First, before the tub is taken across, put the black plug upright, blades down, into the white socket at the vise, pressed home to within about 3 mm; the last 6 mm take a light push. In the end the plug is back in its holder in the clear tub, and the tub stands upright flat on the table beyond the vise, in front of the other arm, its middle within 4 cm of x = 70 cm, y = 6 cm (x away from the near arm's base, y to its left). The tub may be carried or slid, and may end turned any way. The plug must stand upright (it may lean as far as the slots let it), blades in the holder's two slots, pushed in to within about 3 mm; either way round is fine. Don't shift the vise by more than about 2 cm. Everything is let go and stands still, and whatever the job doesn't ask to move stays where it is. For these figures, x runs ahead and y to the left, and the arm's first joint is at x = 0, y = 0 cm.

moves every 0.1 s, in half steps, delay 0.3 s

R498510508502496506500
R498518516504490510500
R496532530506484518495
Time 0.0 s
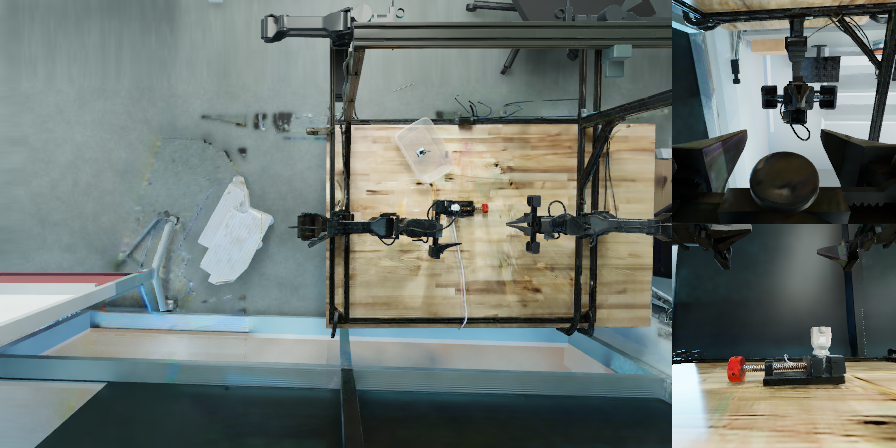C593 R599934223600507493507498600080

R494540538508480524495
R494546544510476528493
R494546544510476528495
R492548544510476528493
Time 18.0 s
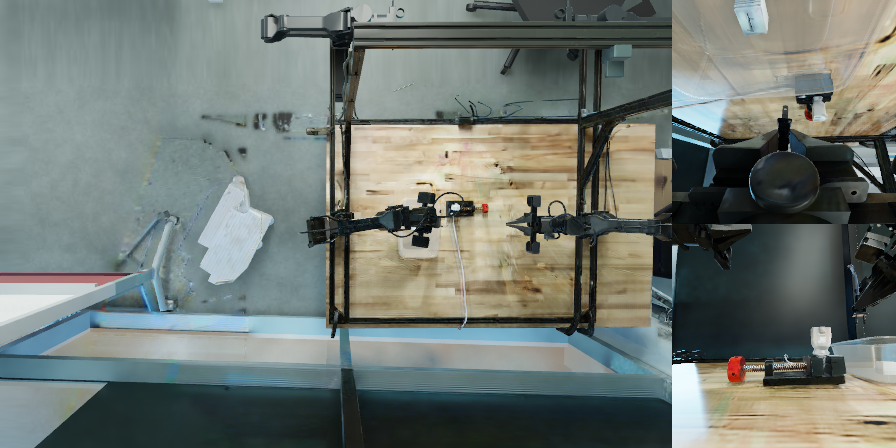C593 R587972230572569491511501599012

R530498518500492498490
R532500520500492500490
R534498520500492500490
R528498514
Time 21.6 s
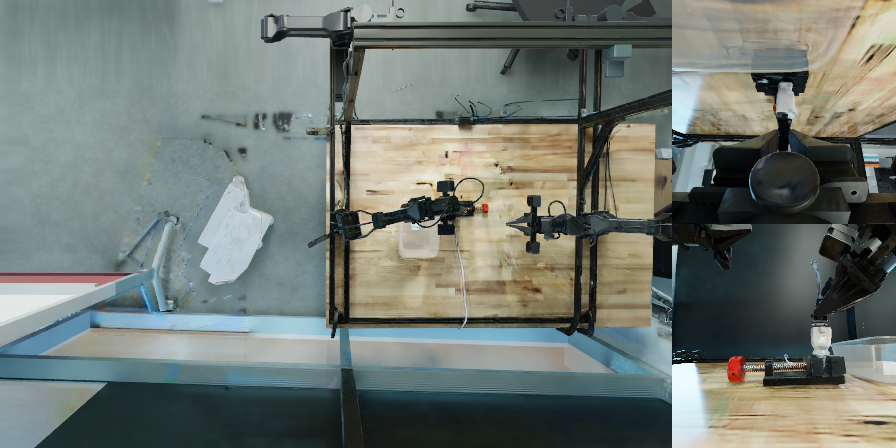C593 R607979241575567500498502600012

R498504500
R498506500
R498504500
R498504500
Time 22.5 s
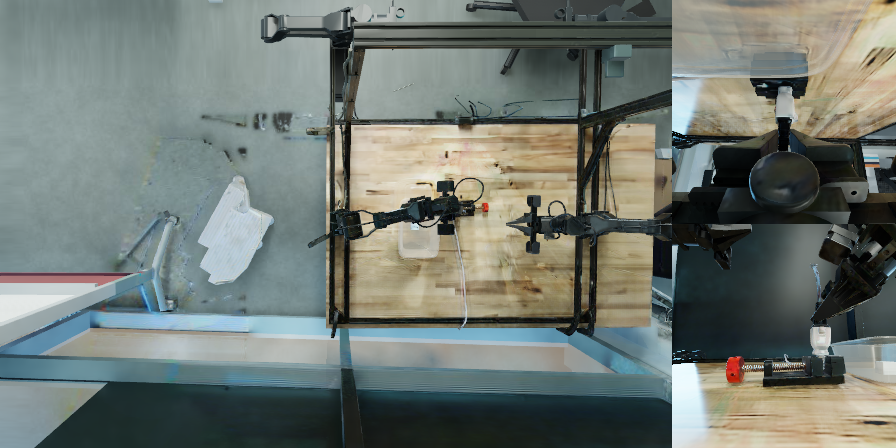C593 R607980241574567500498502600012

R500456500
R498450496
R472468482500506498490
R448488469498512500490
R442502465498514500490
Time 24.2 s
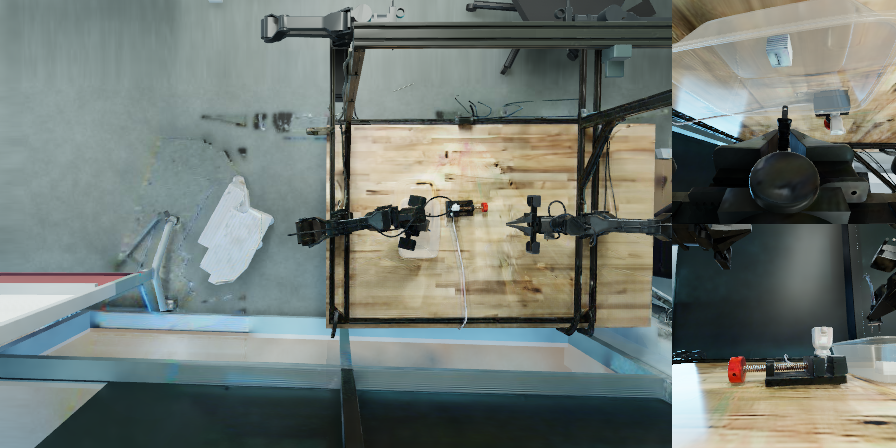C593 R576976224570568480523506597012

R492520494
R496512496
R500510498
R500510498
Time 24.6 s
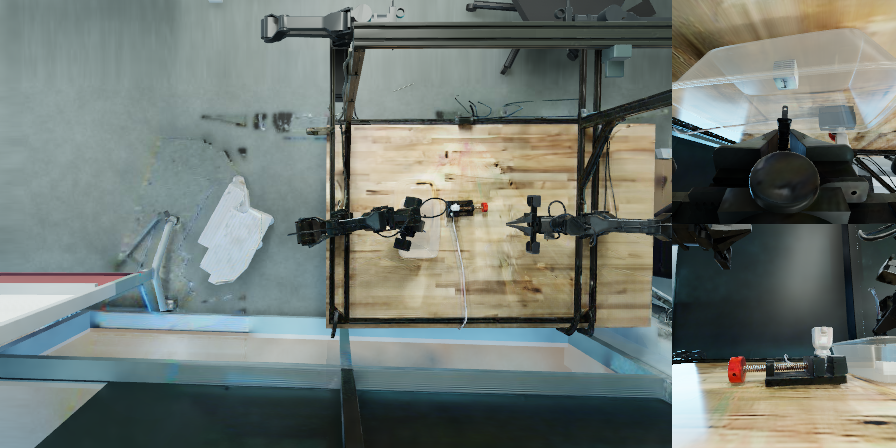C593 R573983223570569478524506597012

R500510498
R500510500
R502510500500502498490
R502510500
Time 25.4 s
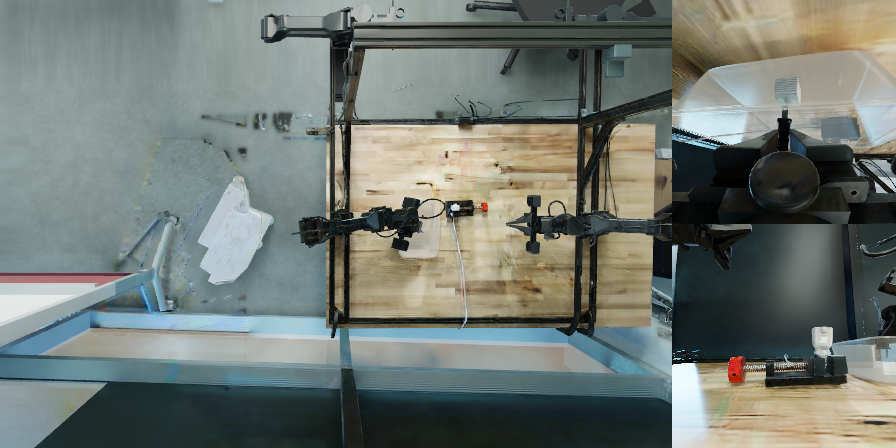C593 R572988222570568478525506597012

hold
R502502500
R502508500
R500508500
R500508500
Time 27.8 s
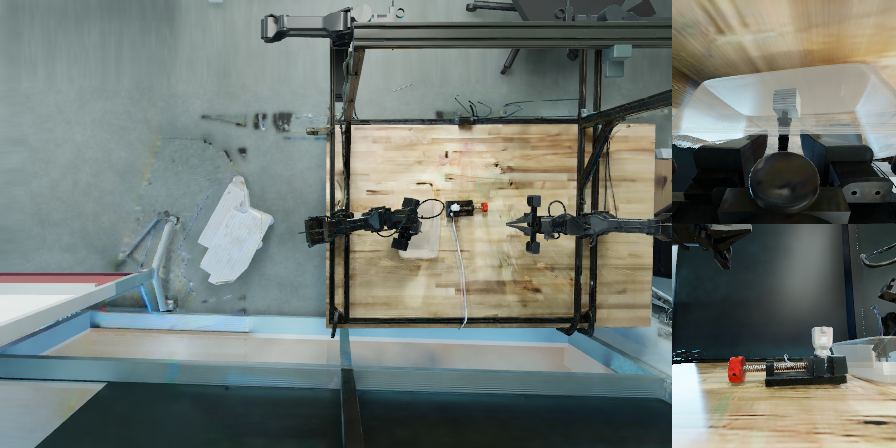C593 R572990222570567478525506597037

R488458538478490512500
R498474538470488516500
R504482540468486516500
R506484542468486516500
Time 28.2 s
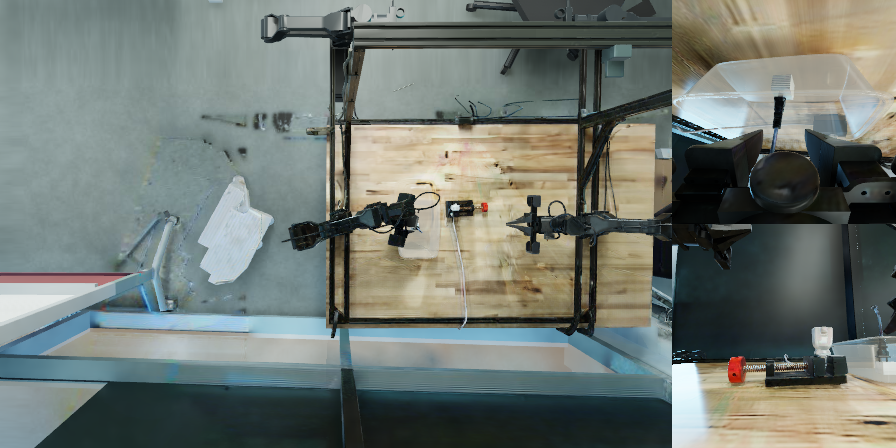C593 R568982226569569477522511597046

R508488542468486518500
R510492542466486518500
R514502542478492512500
R516508540490496504500
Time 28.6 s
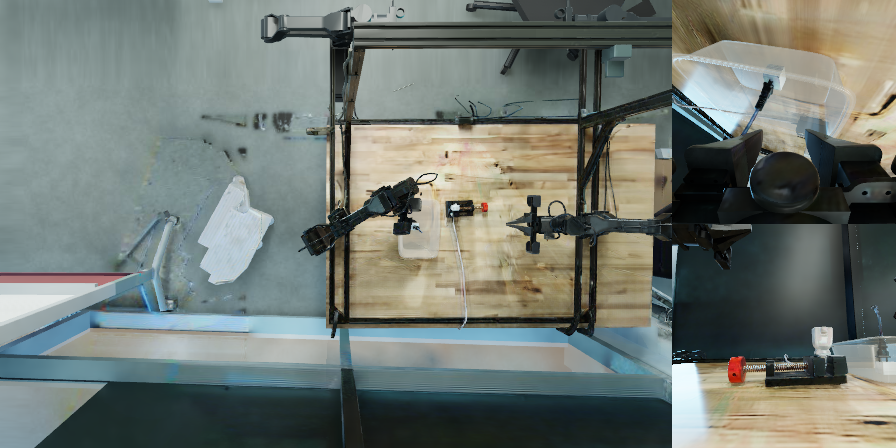C593 R568978235563571467509536593046

R516510534
R512508528
R510504520498500500500
R508504514
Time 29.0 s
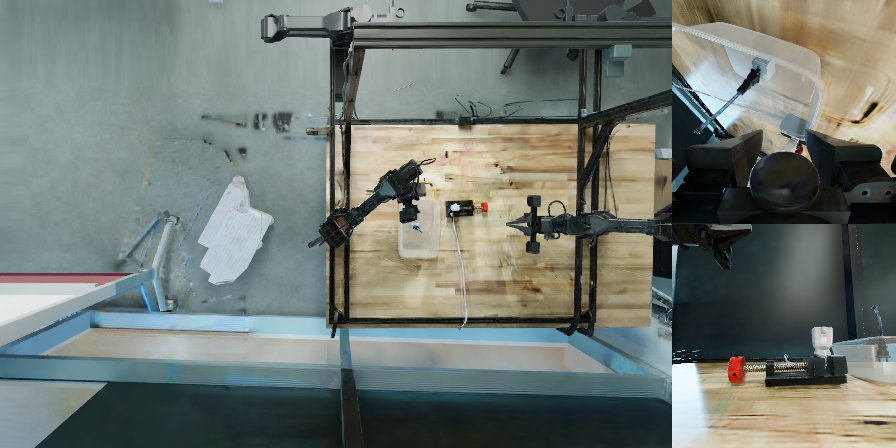C593 R570978242560570461501548588046

R506506512
R506506510
R506506510
R506506510
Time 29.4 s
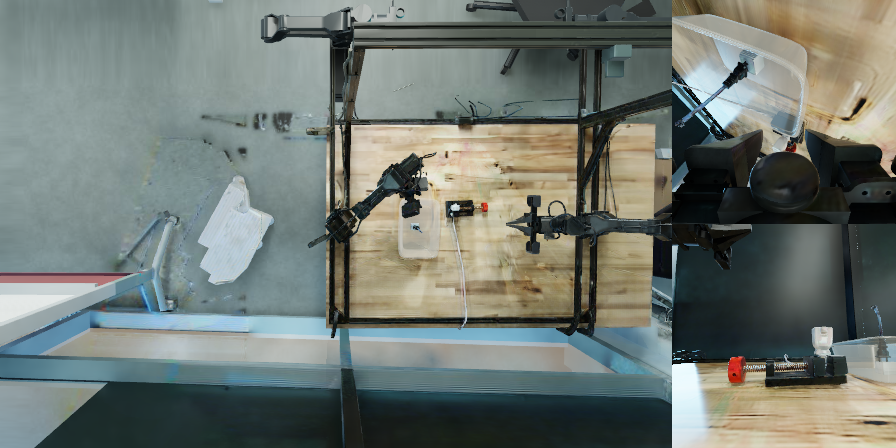C593 R573980247559570460501549587046

R506504510
R506504512
R504504506
hold
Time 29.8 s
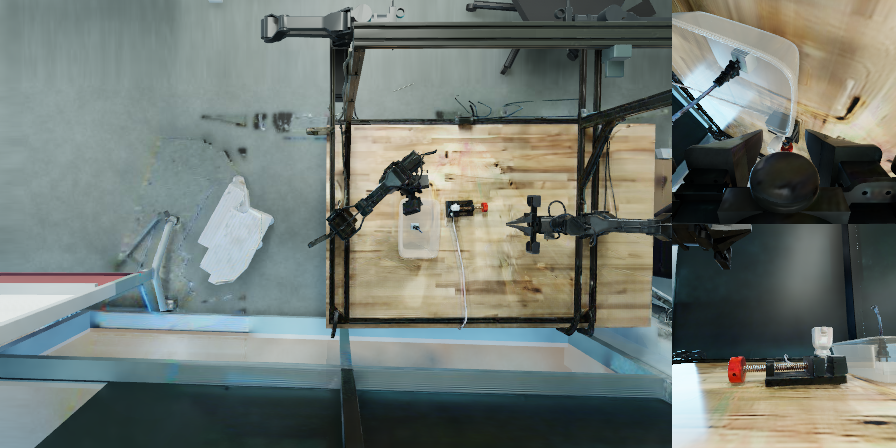C593 R574981249559570460501549587046

hold
hold
hold
R500512494
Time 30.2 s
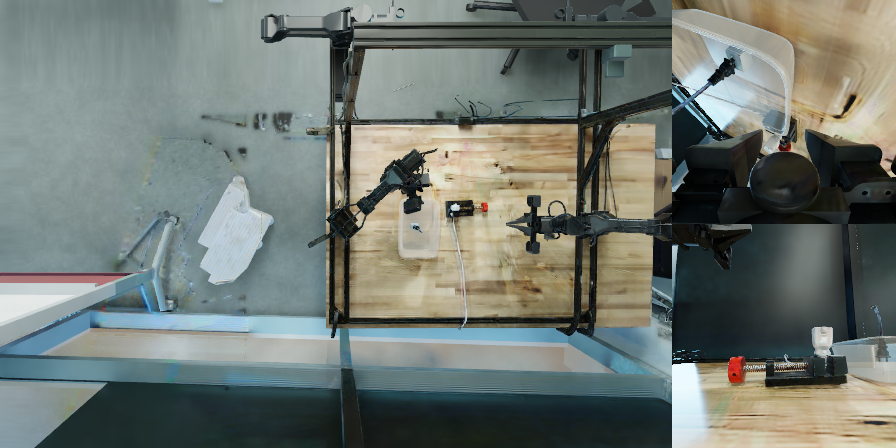C593 R574982250560570460501549587046

R500524488
R500520490
R500516492500500500492
R500520492500500502492
R498522492500500502494
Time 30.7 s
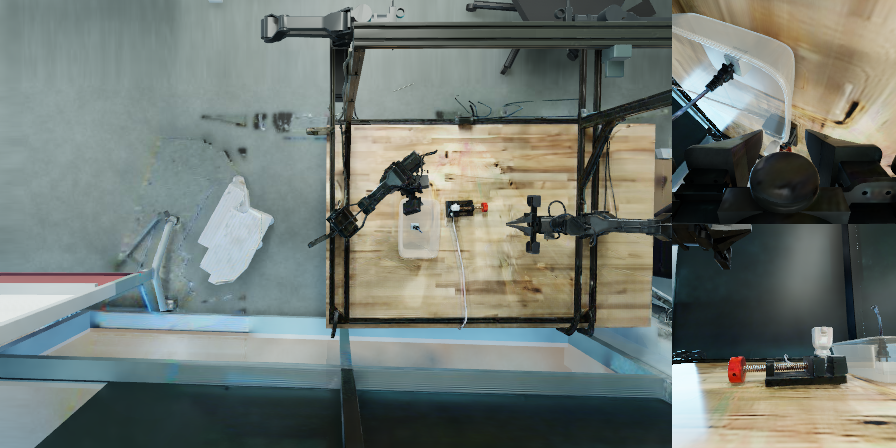C593 R574984249560570460501549587046

R500514494
R500512494500498500488
R500512494500498500488
R500512496500500500493
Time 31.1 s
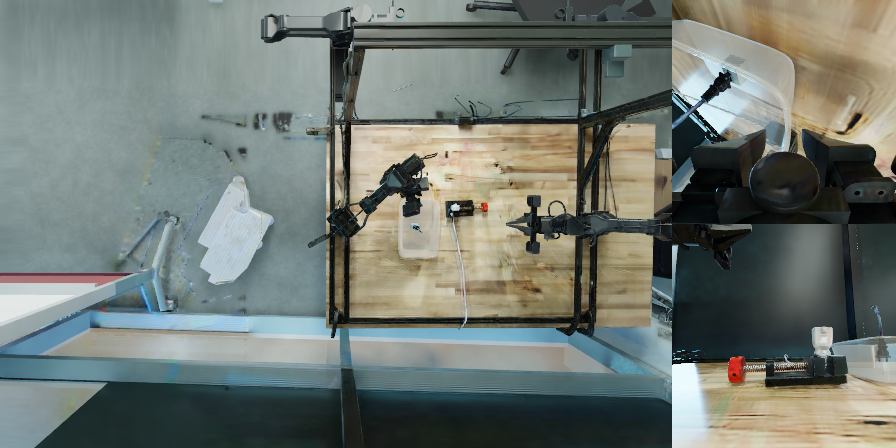C593 R574988247559570460501549587039

R500510496
R500510496
R500506498500500500474
R500502498500500500474
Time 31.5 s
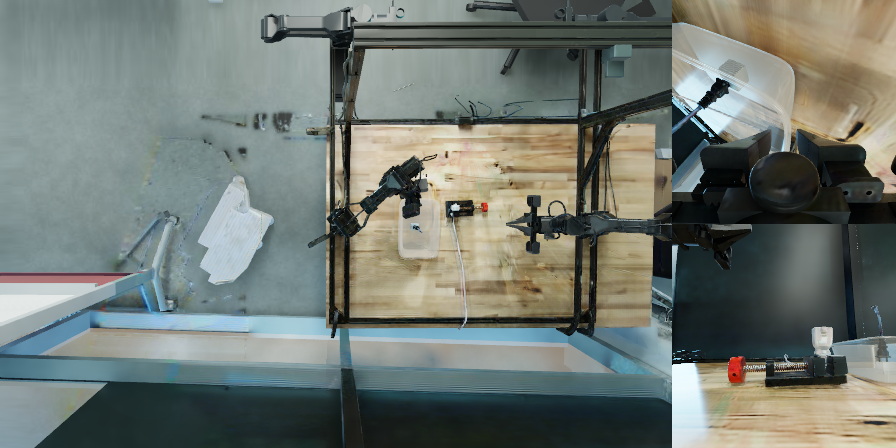C593 R574990246559570460500549587027

R500500500502500500486
hold
hold
hold
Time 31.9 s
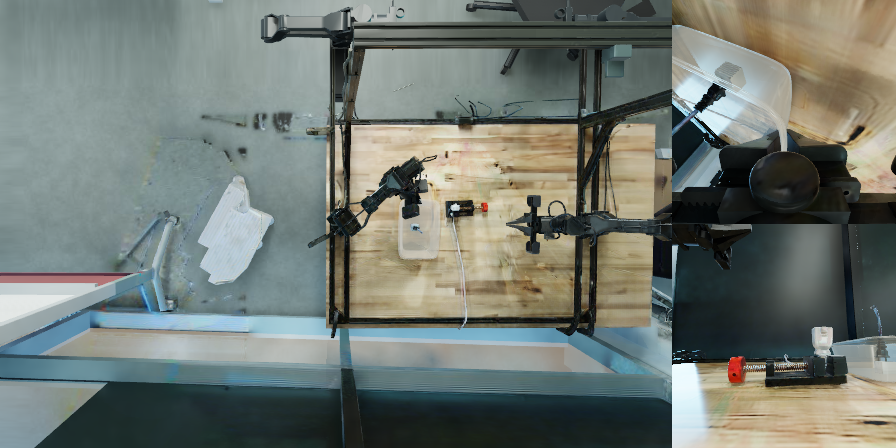C593 R574991245559570460501549587005

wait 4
R500486500
R500470500
R504446500
R506432500
R508420500
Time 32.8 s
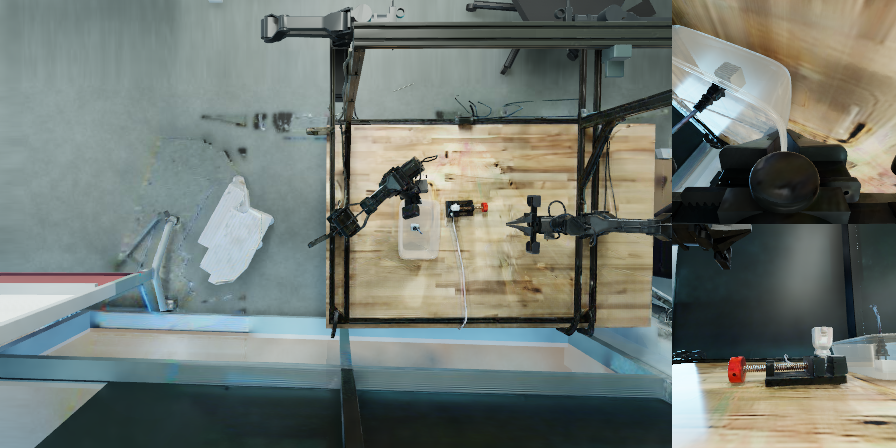C593 R574989246559570461501548588005

R508418498
R506434498
R504454500
R502478500
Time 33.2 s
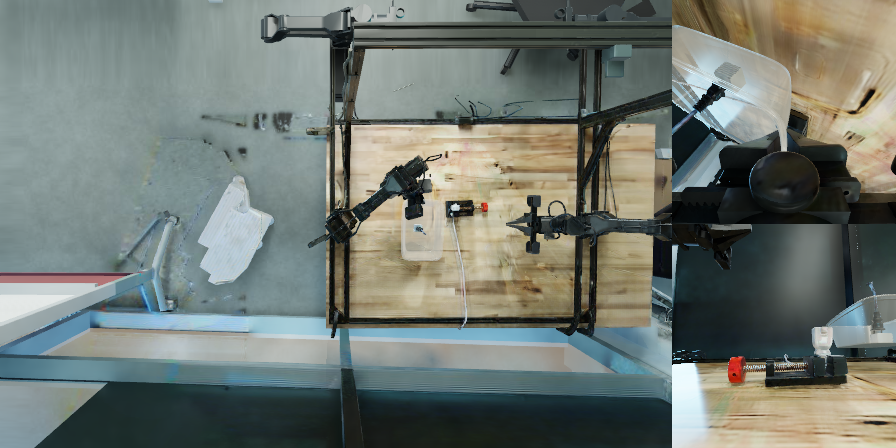C593 R575976246559570461501548588005

R502492500
hold
hold
R518498506500494500497
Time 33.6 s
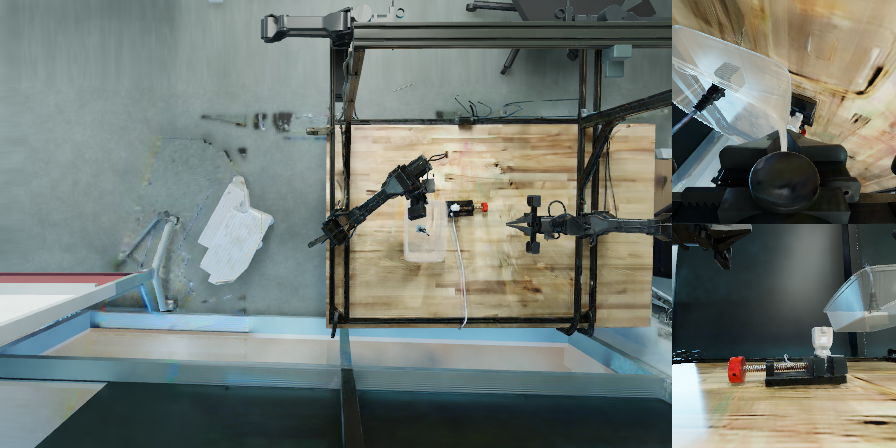C593 R576968246559570461501548588005

R534498512498490500497
R554498519498484500497
R566498523500482498497
R552498517500486500497
R552498519500486500497
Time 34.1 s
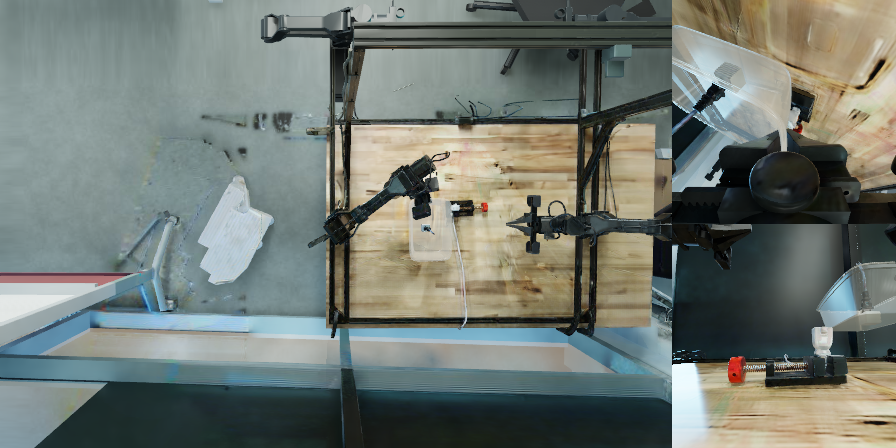C593 R581968247561570463497548587005

R562498523500482500497
R572498527500480498497
R546498519500488498497
R546498517500488500497
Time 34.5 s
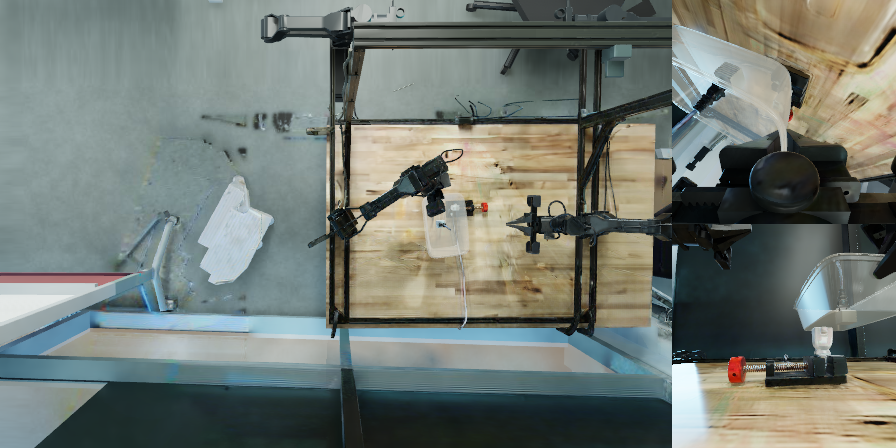C593 R592968251565570471487548587005

R560498521500484500497
R572498525500480500497
R548500517500486500497
R548502515500486500497
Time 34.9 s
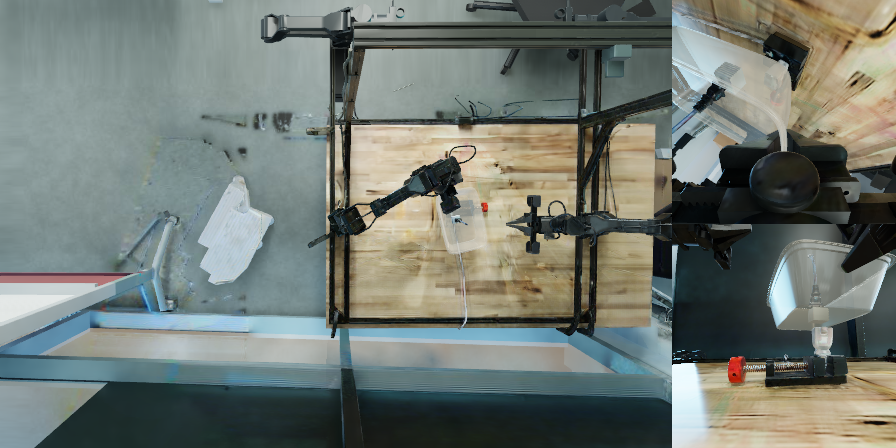C593 R603968254568570478478548585005

R560506515498482500497
R572506519498480498497
R548504513500486498497
R548508509500486500497
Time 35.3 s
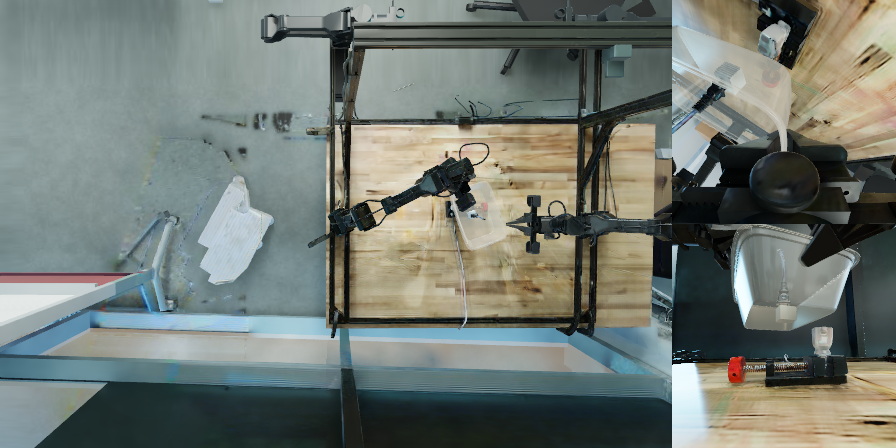C593 R615968258570570486468548582005

R560516509500484500497
R572518507500480500497
R548512505500488500497
R548514505500488500497
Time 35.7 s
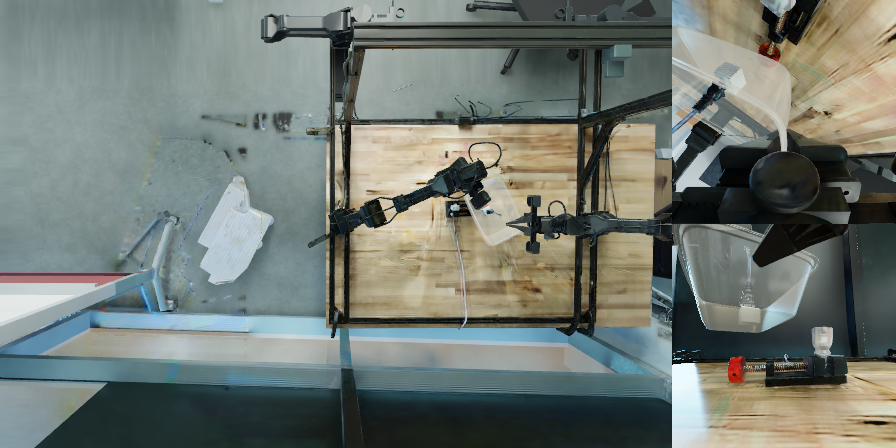C593 R626971260571570494459548578005

R560518507500486498497
R572524505500482498497
R546516503498488500497
R546516503500494500497
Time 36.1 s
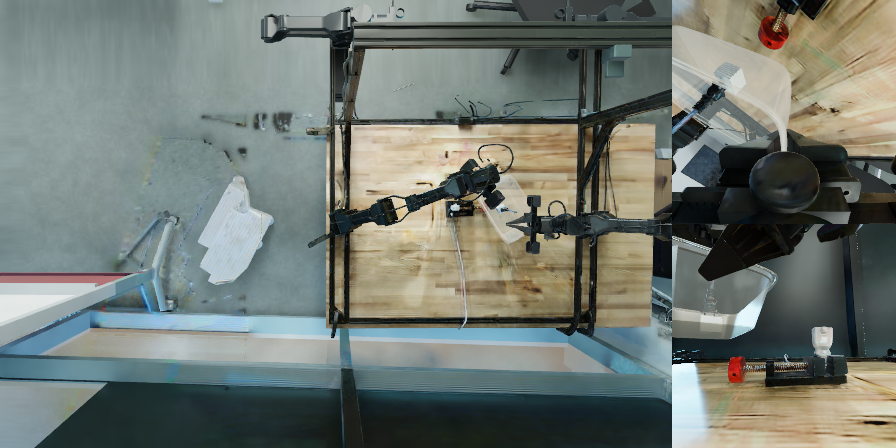C593 R637974260571570501452548573005

R556526501500496500497
R560526499
R548524499500496500497
R538522500
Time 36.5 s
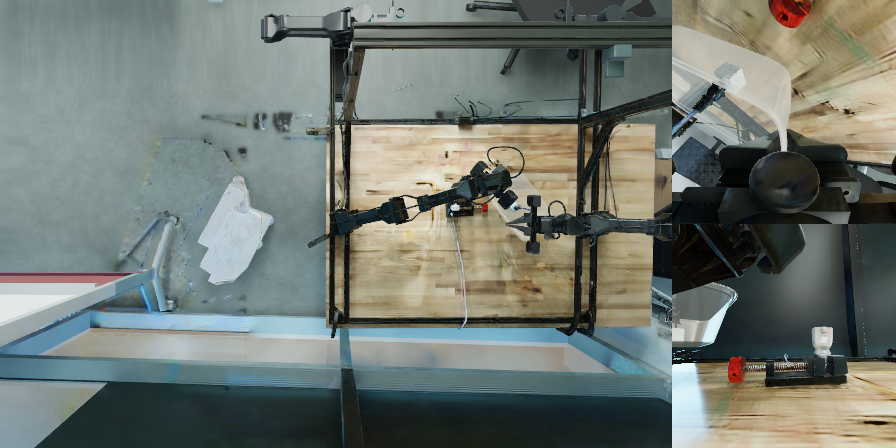C593 R649979261571570506446548569005

R532520500500496500497
R520512500
R512510498
R510514500
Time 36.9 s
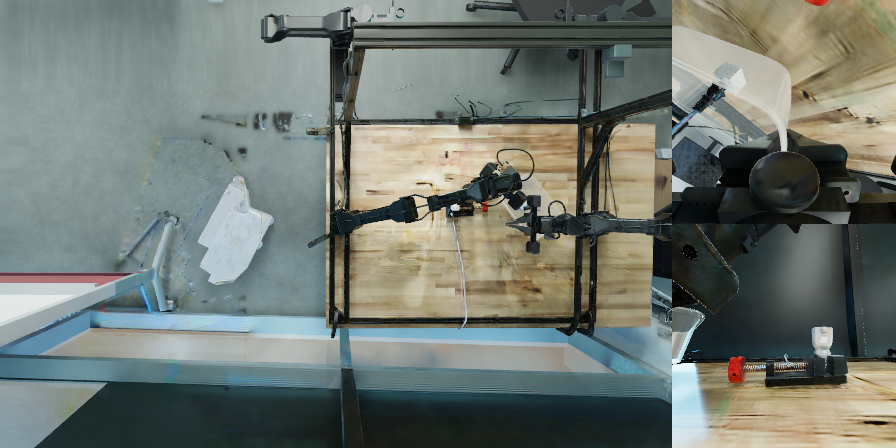C593 R658984260571570508445548568005

R510514502
R508510500
R504506500
R504508500
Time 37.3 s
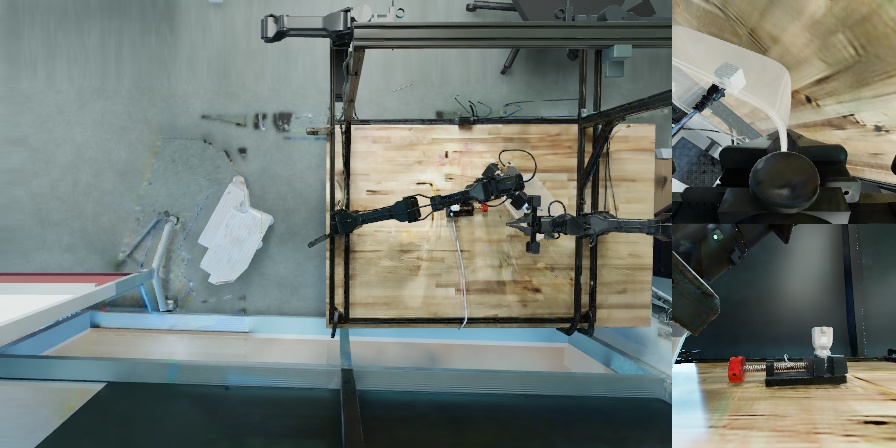C593 R660987260571570509444548568005

R504514500
R502514502
R502508498
hold
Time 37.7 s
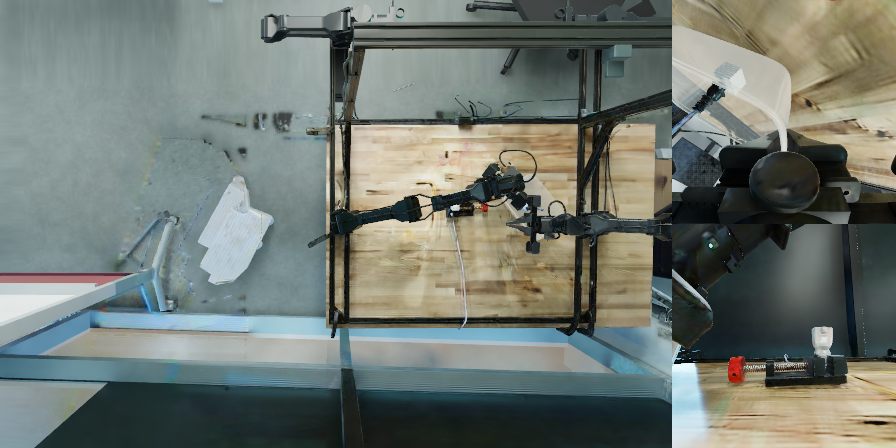C593 R661989260571570508444548568005

hold
hold
hold
hold
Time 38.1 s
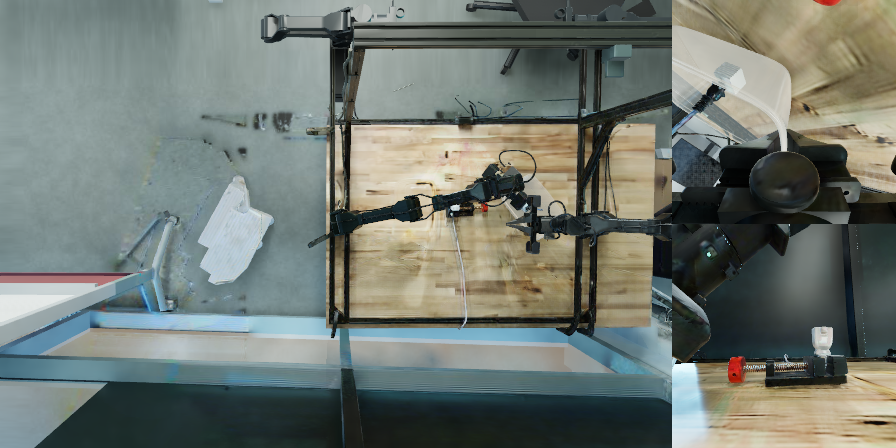C593 R661991260571570508444548568005

hold
hold
R500500500500498500533
R500500502500498500533
R500500500500500500524
R500500500500500500506
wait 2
